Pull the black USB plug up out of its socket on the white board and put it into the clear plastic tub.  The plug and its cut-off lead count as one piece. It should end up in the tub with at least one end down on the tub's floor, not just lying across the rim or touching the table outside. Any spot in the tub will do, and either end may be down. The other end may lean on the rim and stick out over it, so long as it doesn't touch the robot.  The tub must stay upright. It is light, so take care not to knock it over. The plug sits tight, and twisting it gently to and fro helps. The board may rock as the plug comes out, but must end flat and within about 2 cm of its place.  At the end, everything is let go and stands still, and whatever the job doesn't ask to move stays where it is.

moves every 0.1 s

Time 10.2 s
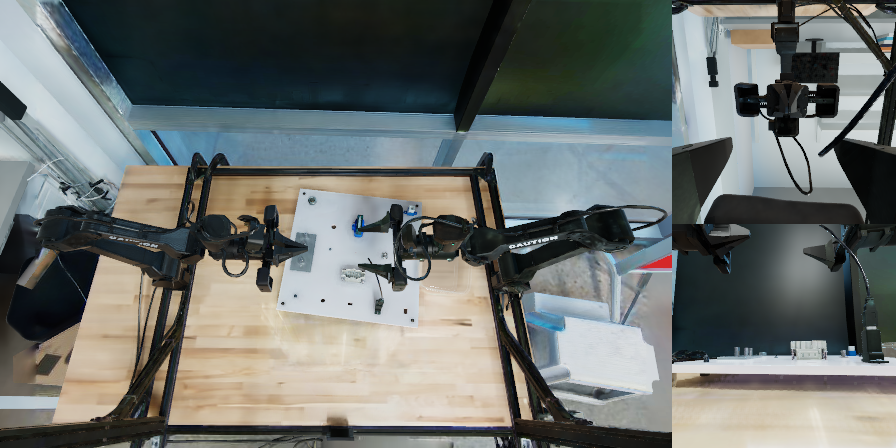C565 R512694329400506504496500400080

R510502497500501498500
R519504495500501496500
R533513490499502493500
R542520485499503491500
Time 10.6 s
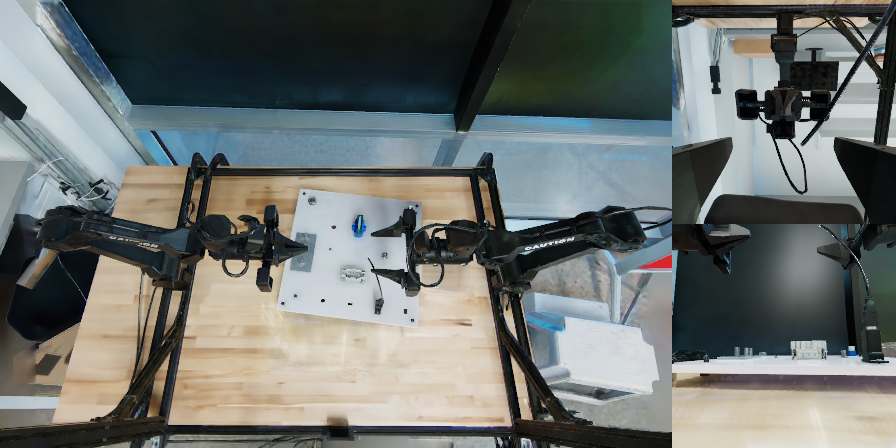C565 R522697325401512505494500400080

R545530479499504489500
R544537477500504488500
R538546476499504488500
R531549475499504488500
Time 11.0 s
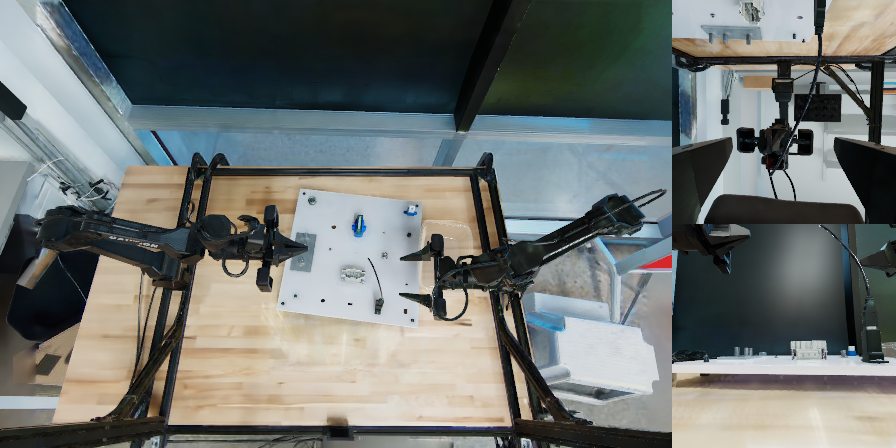C565 R538712315405528511489501401080

R519551478499504489500
R510550480500503490500
R499542486500502492500
R493533490499502493500
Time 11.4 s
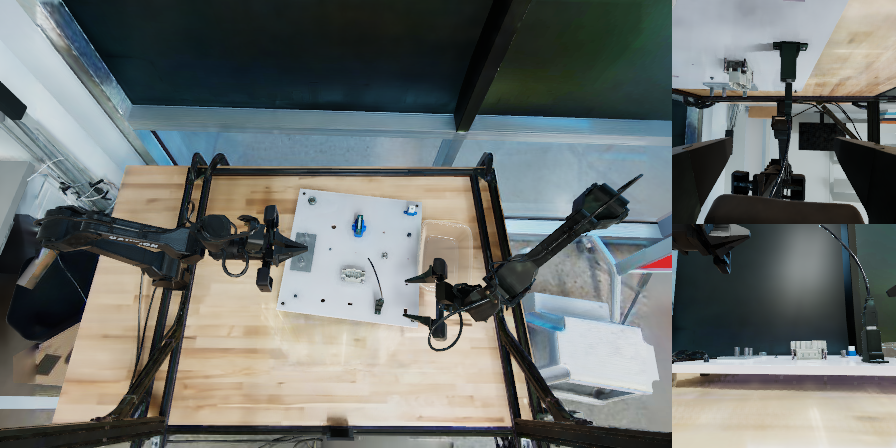C565 R541730308409540514485503401080

R492521496499502495500
R494512497
R497505499
R499502500
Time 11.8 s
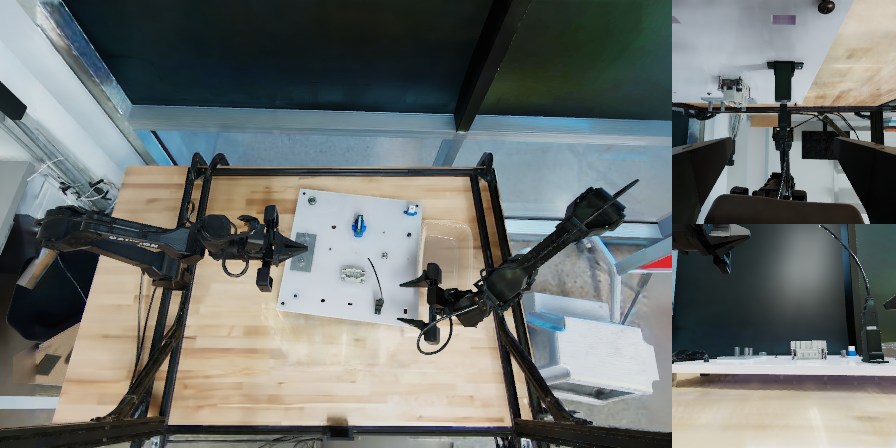C565 R539734307411542515484502401080

hold
hold
hold
R490506501500500499476
R483510503500499499476
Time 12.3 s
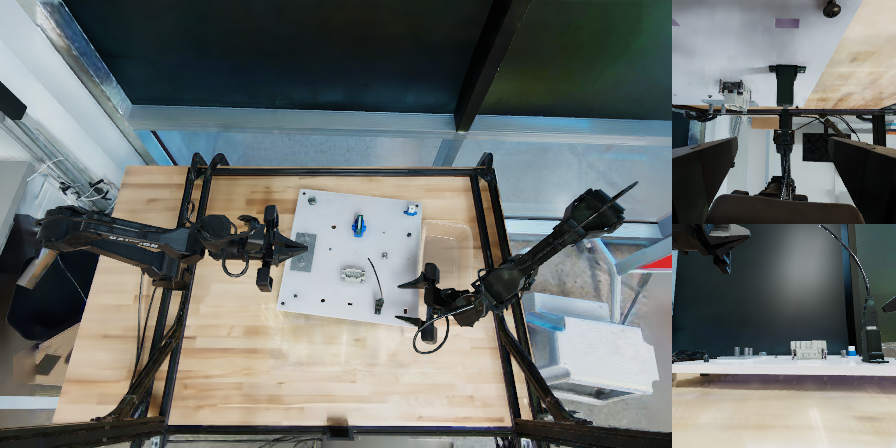C565 R537736308411543516484502401065

R481510503500499500485
R485508502
R488506502
R493504501
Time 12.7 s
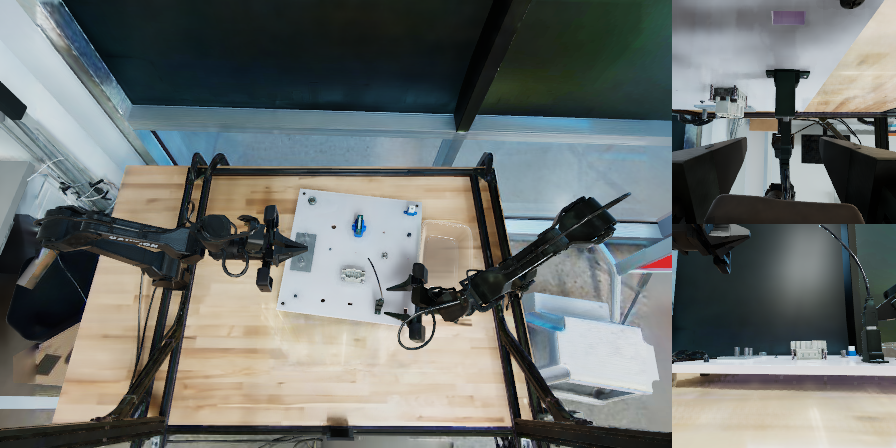C565 R532739309411543515484502401057

R494502500500499500484
R494502501500499500484
R493502501500500500490
R494502500
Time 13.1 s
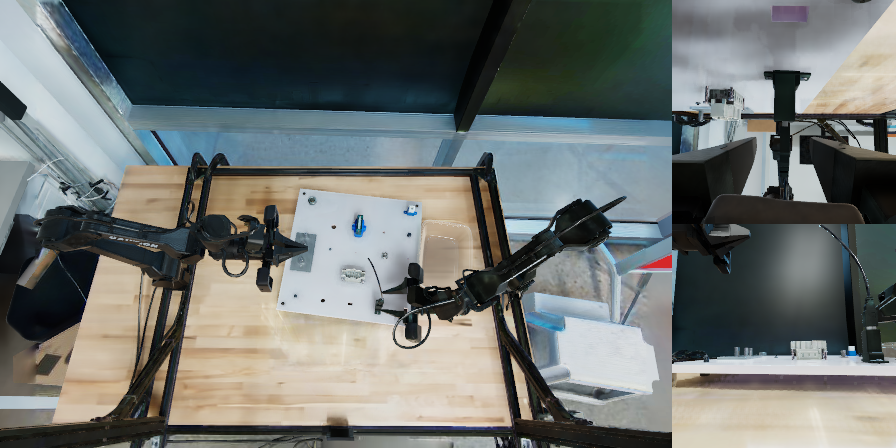C565 R529740309411544514485502401042

R494503501
R495501501
R496501500500500501487
R496501500500500501487
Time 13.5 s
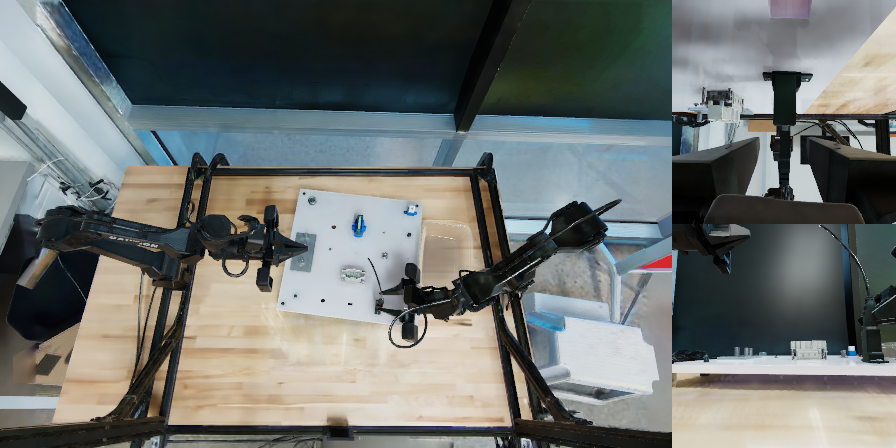C565 R528741310411543514485502401033

R498501500500500500464
R499500500500500500471
R500500499500500500484
R500500500500500500494
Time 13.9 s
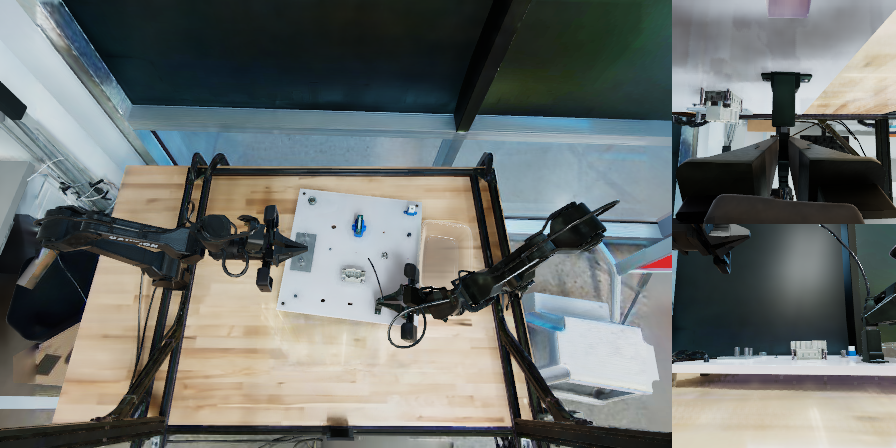C565 R527741310411543514485502401007

R500499501500500500494
R499499501500500500494
hold
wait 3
R499497499500497500494
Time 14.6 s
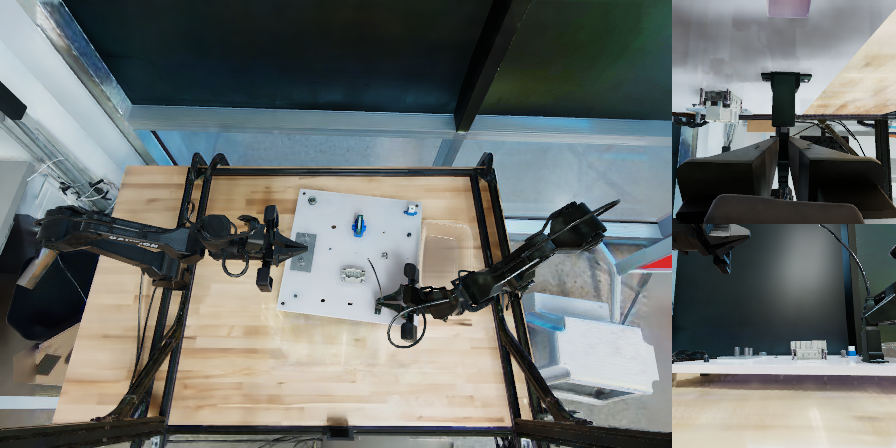C565 R527741310411544514486502401007

R499495499500494500494
R499494500500499500494
R499494500500504501494
R499493500500508501494
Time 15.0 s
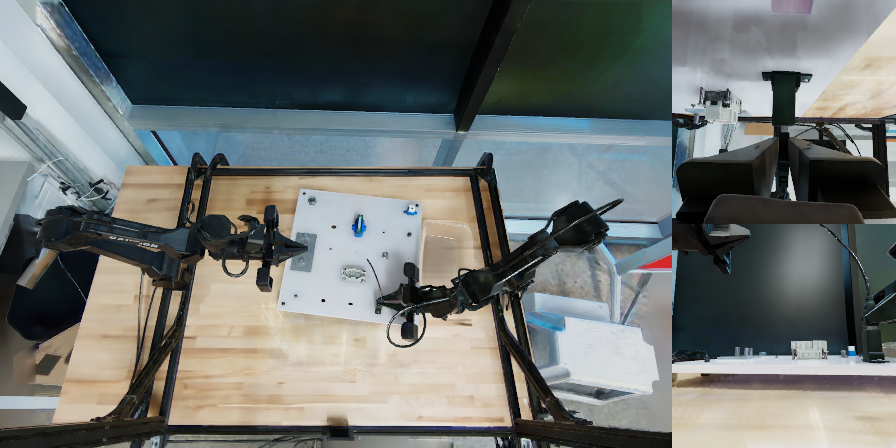C565 R527741310412545513487503401007

R499494501499508501494
R498493500499502502494
R498494499499496502494
R499494499500494501494
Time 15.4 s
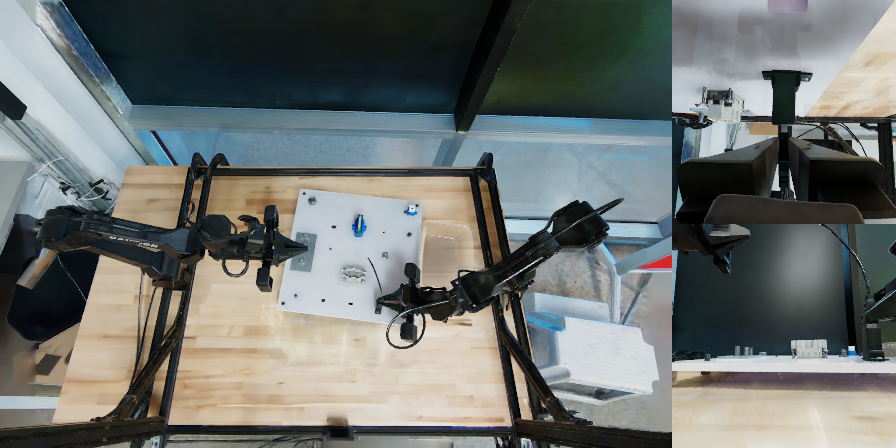C565 R527740310412545516484503401007

R499493499500494501494
R498493499499499502494
R498493499499503502494
R498493499499503502494
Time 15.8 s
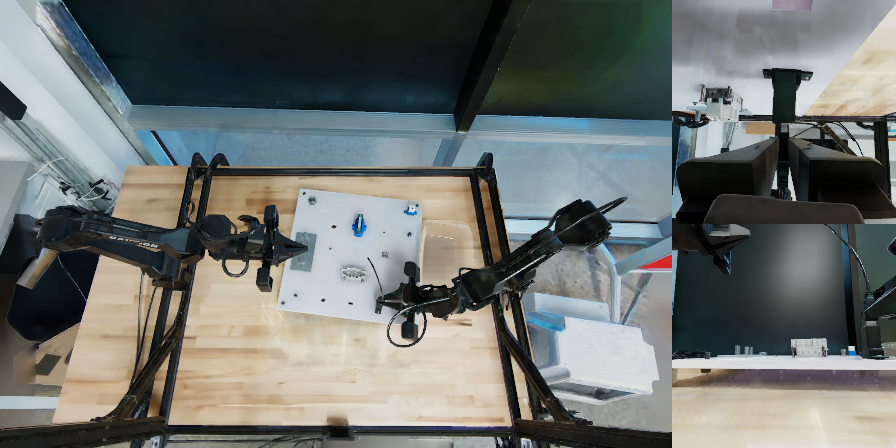C565 R527739310412545514486503401007

R499493499
R499492499
R498489499
R498490499
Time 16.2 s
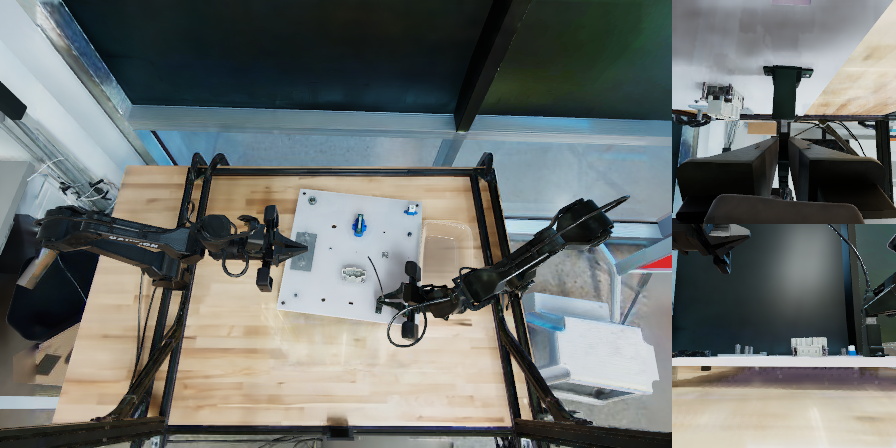C565 R528738310412546515485503401007

R498493499
R498495499
R498494500
hold
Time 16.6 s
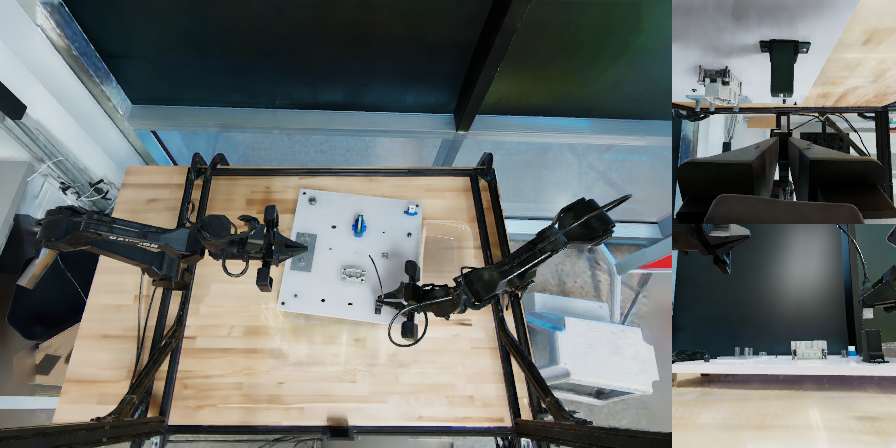C565 R527735309411543514485502401007

hold
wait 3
R507497504500503496494
R514492508499507492494
R526489515497512486494
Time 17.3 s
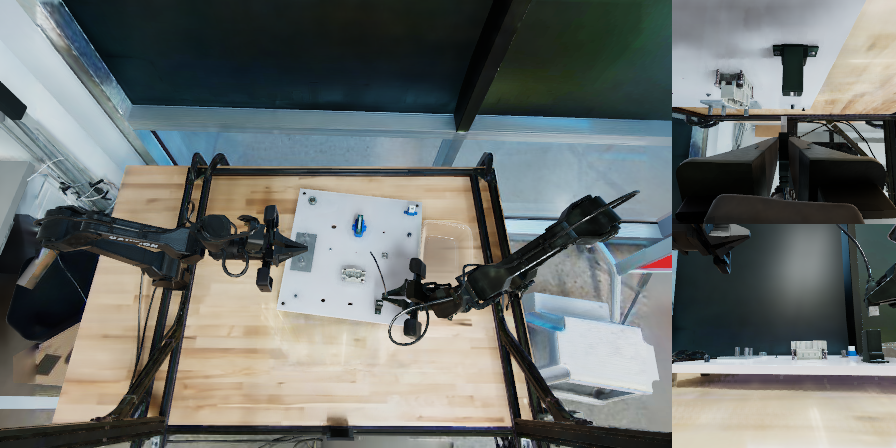C565 R531733312416550519479503402007

R534485520496515483494
R543486524494517481494
R547488525493518481494
R549494527492518481494
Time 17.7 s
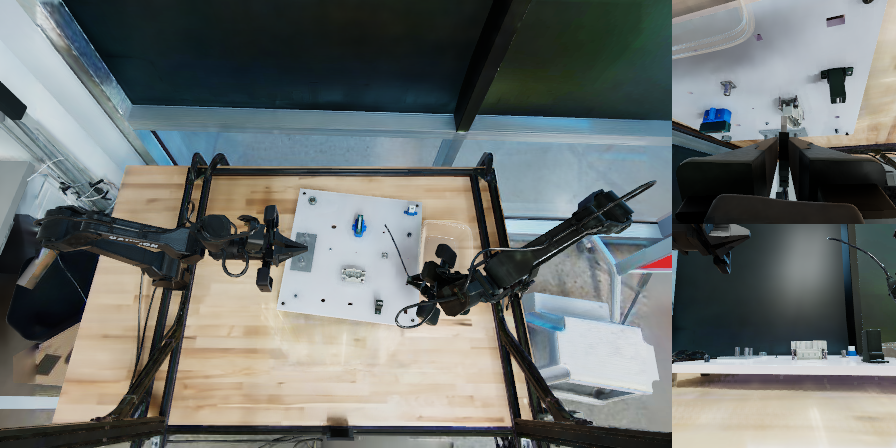C565 R548728321437571532457503410007

R549499527490518481494
R548509526489518481494
R547516525488518482494
R541528521487518483494
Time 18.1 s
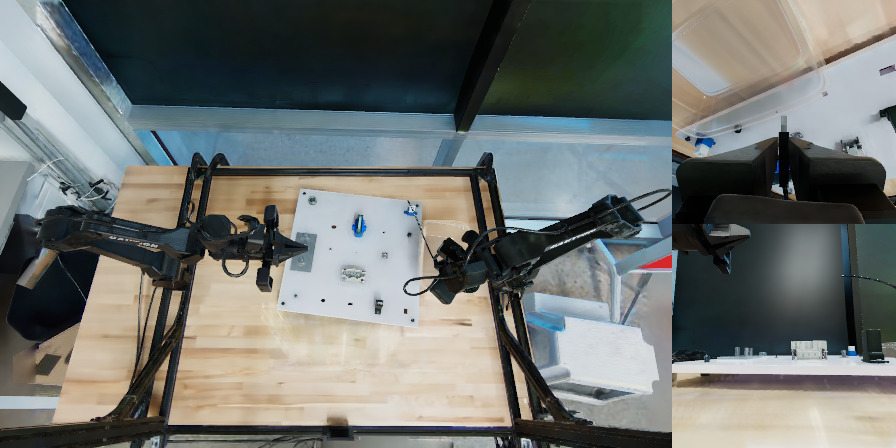C565 R565730329462587533438503422007

R536537518486518484494
R526541512485517486494
R519541508486516487494
R510537503489512490494
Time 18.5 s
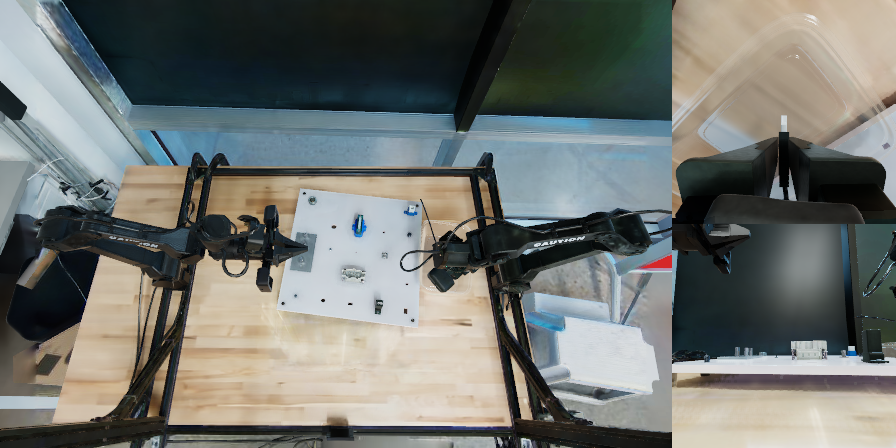C565 R576745334488597520421503438007

R506532502491509493494
R503524501494505496494
R502518500497503498494
R501511500
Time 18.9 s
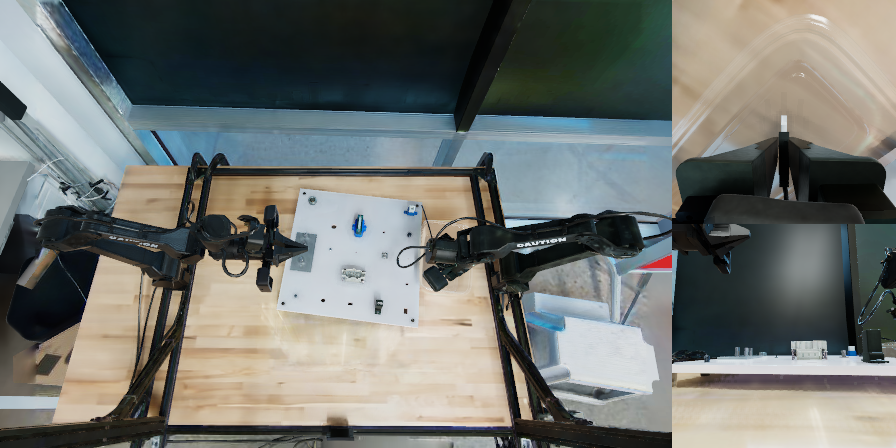C565 R578756335496599512416503445007

R500507500
R500503500
hold
hold
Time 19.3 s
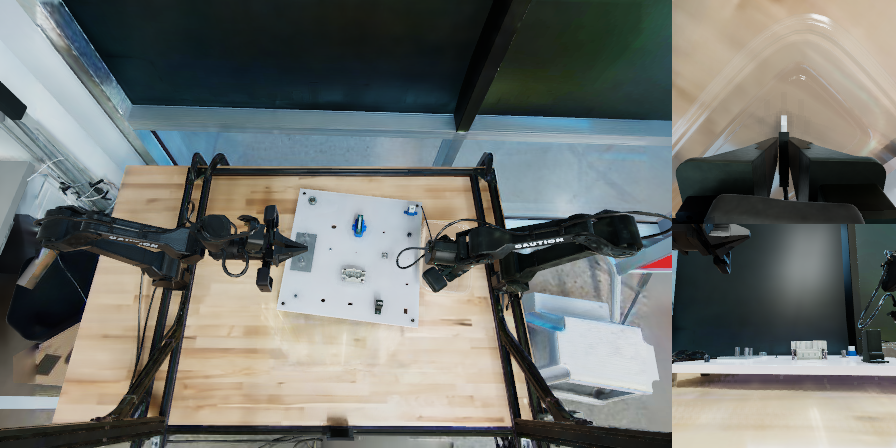C565 R578757335496599512416503445007

hold
R500500500500500500522
R500500500500500500522
R500500500500500500518
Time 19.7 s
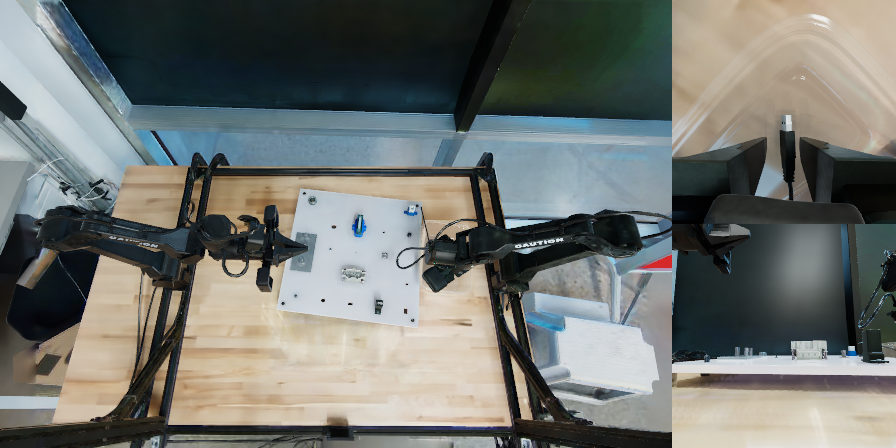C565 R578757335496599512416503445025

hold
hold
hold
hold
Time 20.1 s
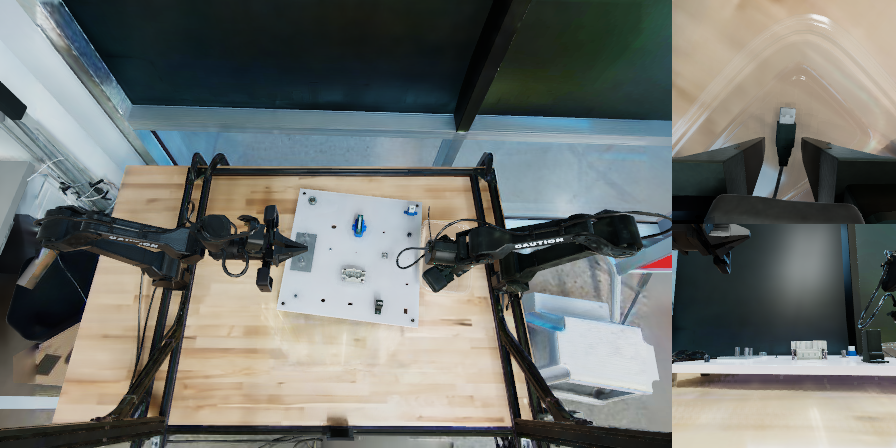C565 R578757335496599512416503445028

R500487500
R500475500
R500458500500500500520
R501447500500500500520
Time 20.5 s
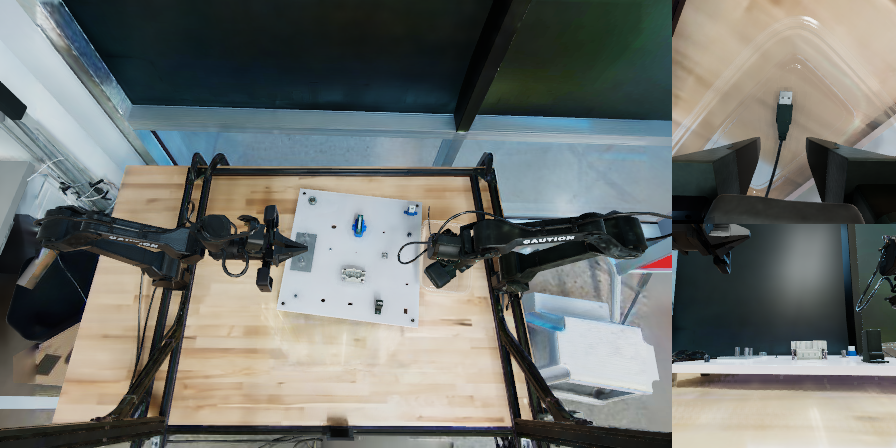C565 R578745335495599512416503445041

R499445500500500501529
R501451500500500500518
R500472500500500500510
R500491500
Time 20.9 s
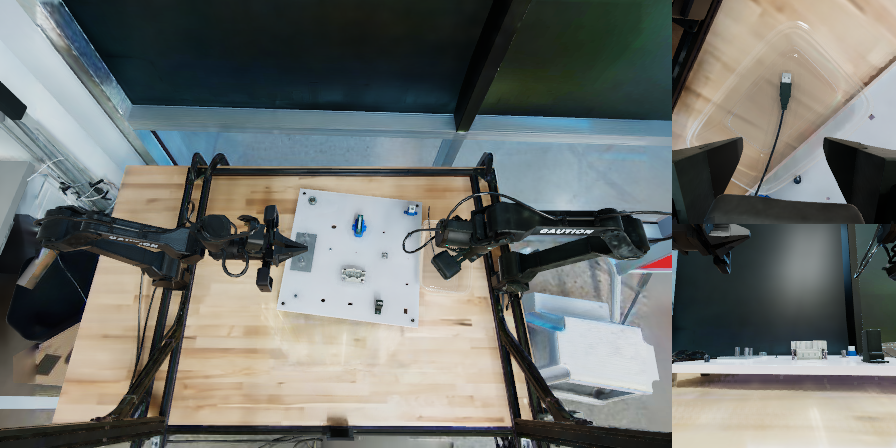C565 R578730335496599512416503446063

hold
hold
hold
hold
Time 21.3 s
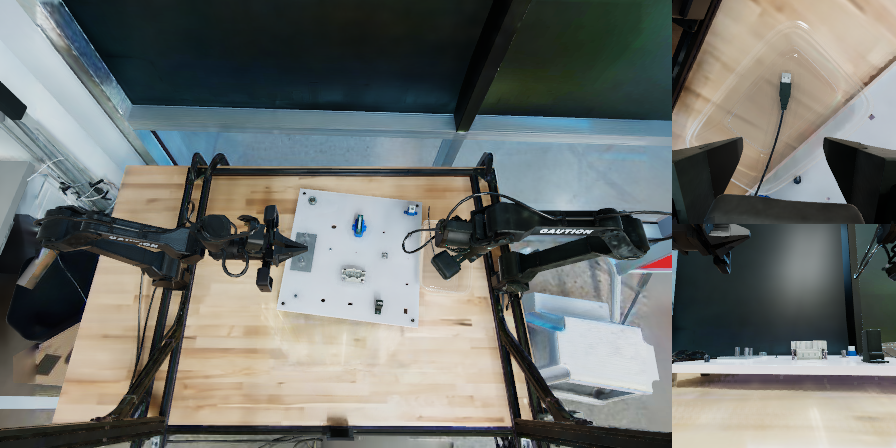C565 R578730335496599512416503446063

hold
hold
hold
hold
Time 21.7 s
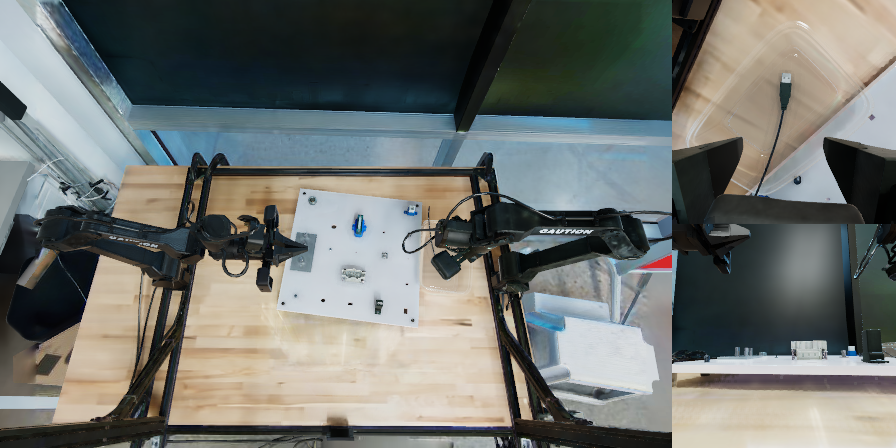C565 R578730335496599512416503446063

hold
hold
hold
hold
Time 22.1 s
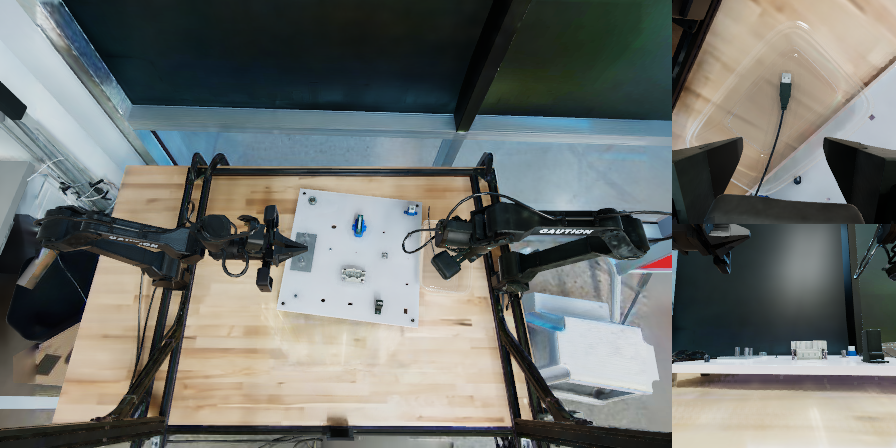C565 R578730335496599512416503446063

done
